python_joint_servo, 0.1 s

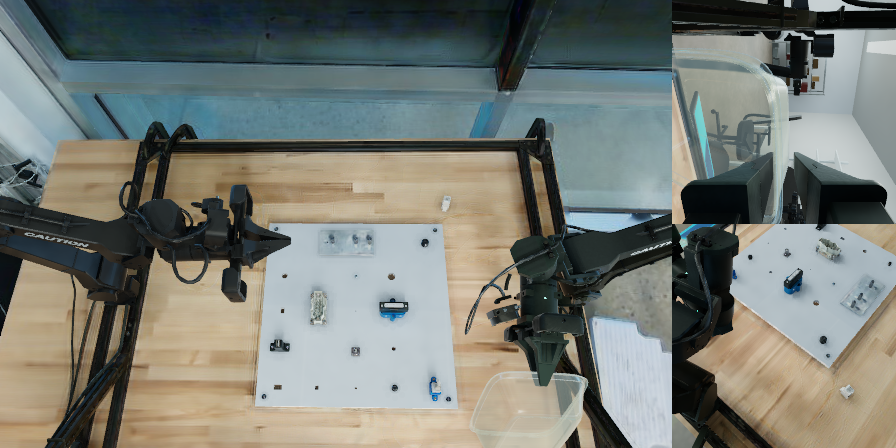R joints 12 39 15 3 -71 69, 137 199 209, 9 99 -12, 0 12 99, 16. Camera 442 311 1013, 2 -43 -90, -100 -1 -2
arm.servo_j([0.216, 0.676, 0.261, 0.053, -1.244, 1.209])
arm.gripper.move(0.016)

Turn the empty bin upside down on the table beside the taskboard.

arm.servo_j([0.138, 0.688, 0.325, -0.206, -1.289, 1.002])
arm.gripper.move(0.028)
